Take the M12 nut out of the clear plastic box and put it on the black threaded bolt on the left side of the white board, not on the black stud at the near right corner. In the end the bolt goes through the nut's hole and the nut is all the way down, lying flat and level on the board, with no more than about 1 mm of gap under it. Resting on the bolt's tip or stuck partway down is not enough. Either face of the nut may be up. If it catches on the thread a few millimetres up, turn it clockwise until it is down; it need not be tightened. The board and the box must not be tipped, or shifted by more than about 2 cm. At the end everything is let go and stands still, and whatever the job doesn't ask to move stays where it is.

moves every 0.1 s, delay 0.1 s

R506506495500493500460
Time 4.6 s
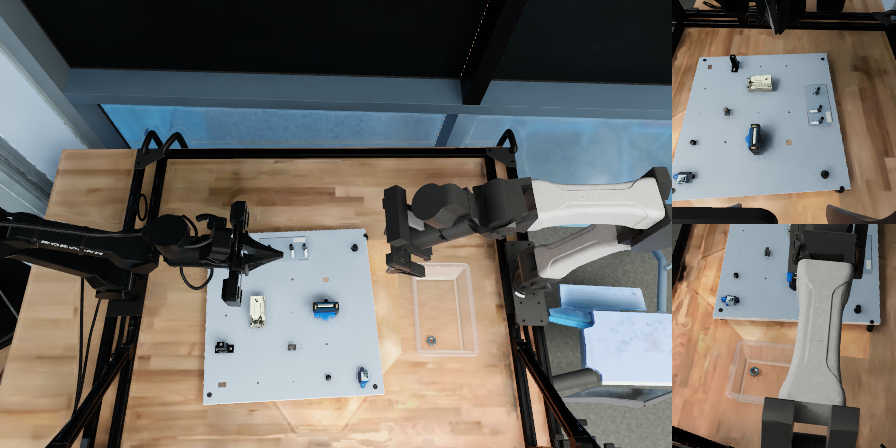C566 R524708333428570499498500600073

R512512489500486499460
R518520485501480499469
R523530482501476496490
R524536480502473495509
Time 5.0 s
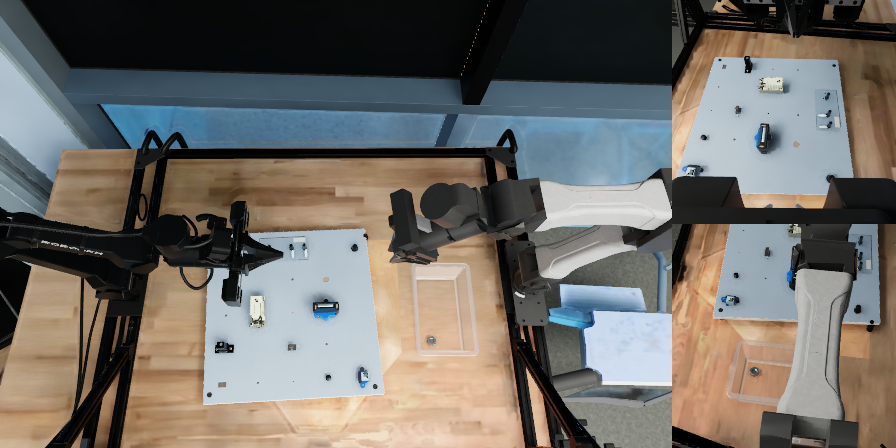C566 R527708330427567491488500599025

R523536480502472495500
R524534480502472496500
R524532480501472497500
R524531479501471497500
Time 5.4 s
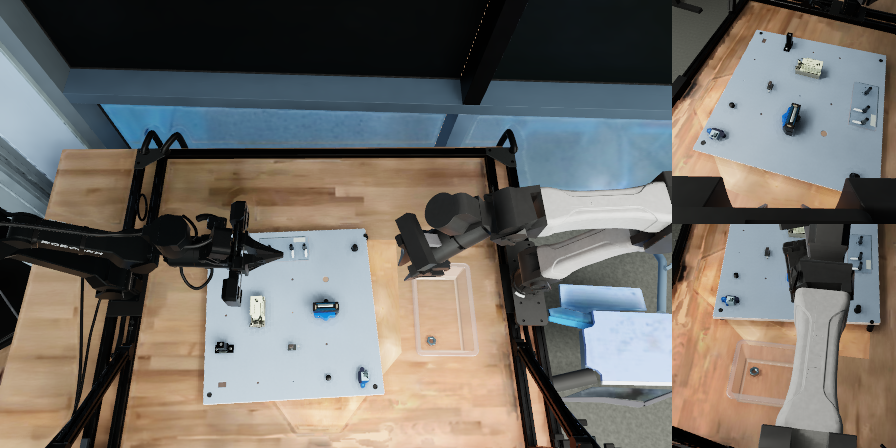C566 R533716325433570474464499593028

R525532479501471497500
R526533479501471497500
R528534479501471496500
R528533478501471496500
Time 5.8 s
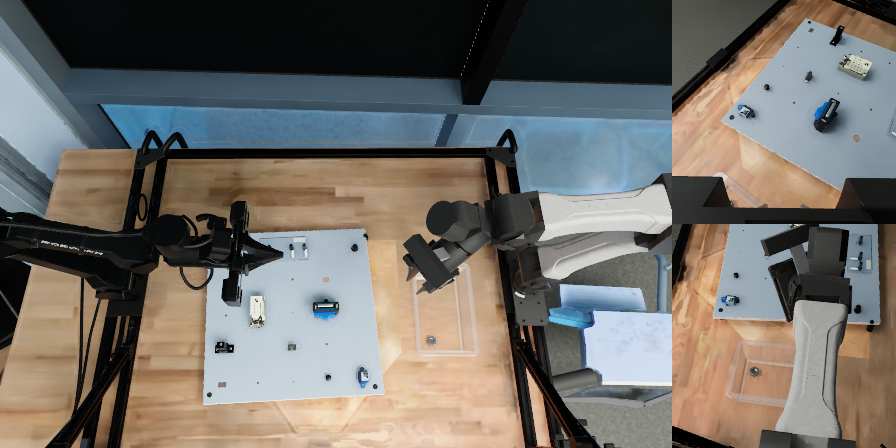C566 R538723319442570459442499581028

R529533478501471496500
R532535478501470494500
R533537480501470493500
R533538482501471492500
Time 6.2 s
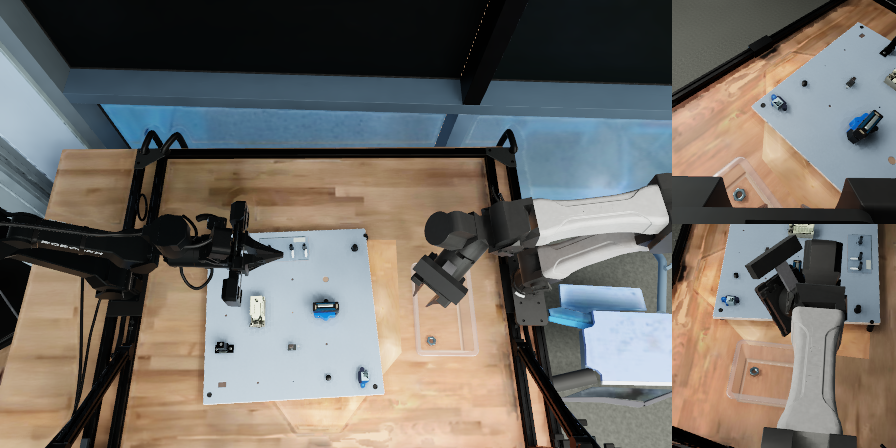C566 R543728314452570447423496564028

R534542482501472491500
R535545483501479490500
R533543485501487491500
R529538488500492492500
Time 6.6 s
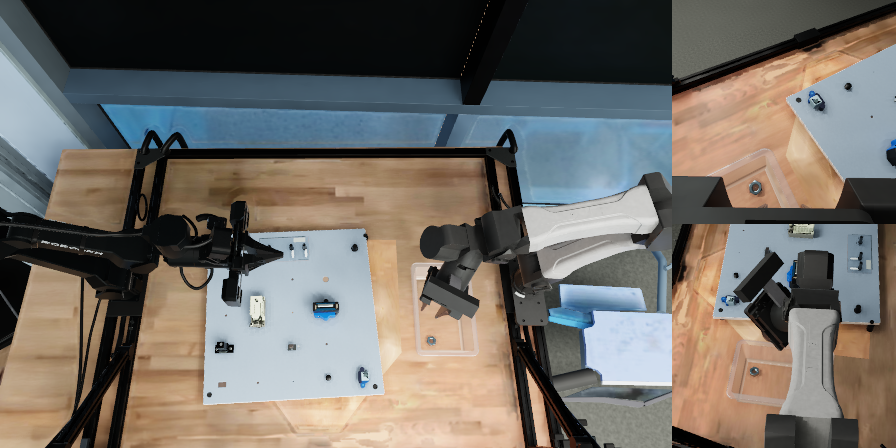C566 R549736308467572438411497545028

R519528492500496495500
R512520494
R509518495
R510519496
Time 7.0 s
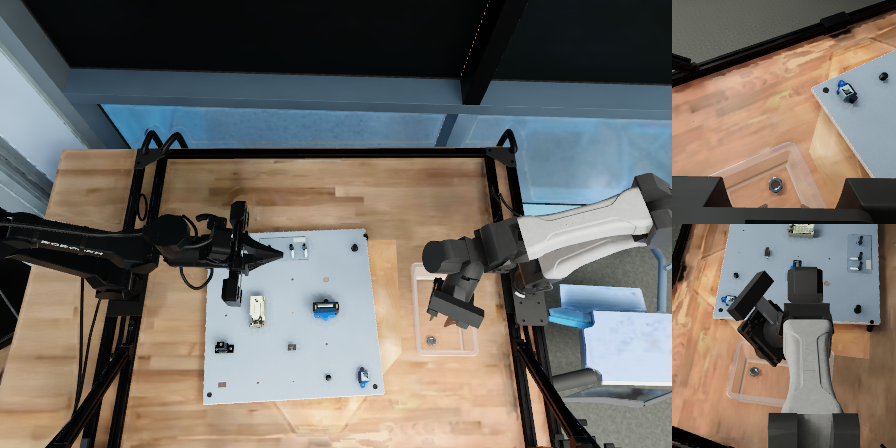C566 R553742306473573437408500540028

R511520497500500497500
R512520497500501496500
R512519497500501496500
R512519498501501496500
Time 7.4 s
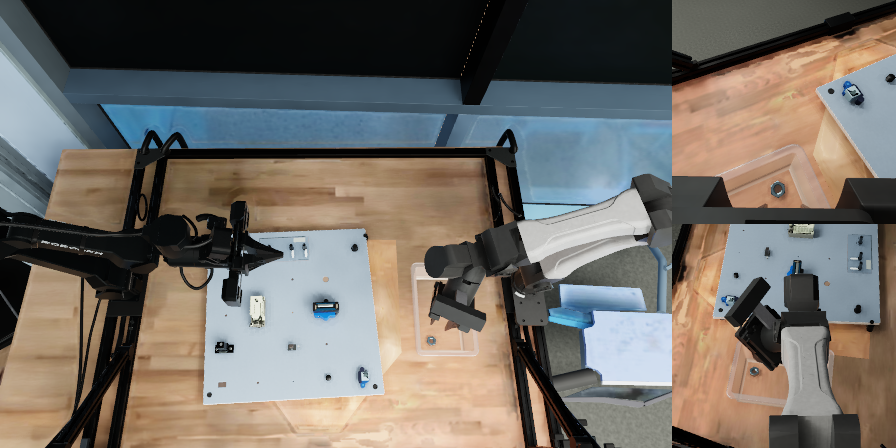C566 R554745304472572436408499539028

R510516500501501496500
R509514501501501496500
R509513502501501496500
R510513502502501496500
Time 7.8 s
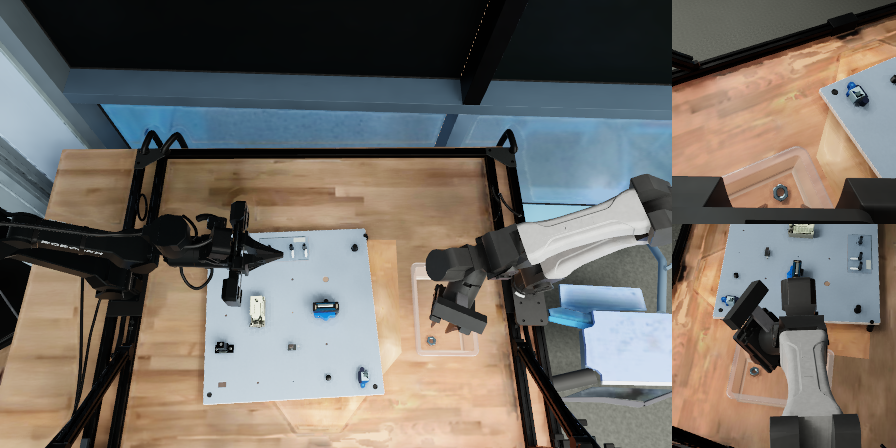C566 R554746303472571436408499539028

R510513503502501495500
R511514503502501495500
R509512503502501495500
R506508502501501497500
